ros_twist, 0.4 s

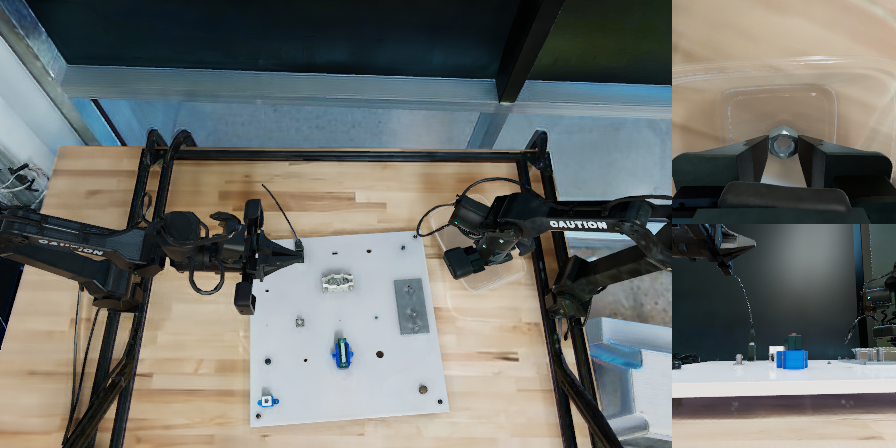R 159 -89 20, 2 0 -100, 94 35 2, 24. Camera 480 297 1044, -1 -43 -90, -100 1 1

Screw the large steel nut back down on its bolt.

twist: {linear: {x: 0.005, y: 0.001, z: 0.052}, angular: {x: -0.01, y: -0.02, z: 0.03}}
gripper: {position: 0.000}
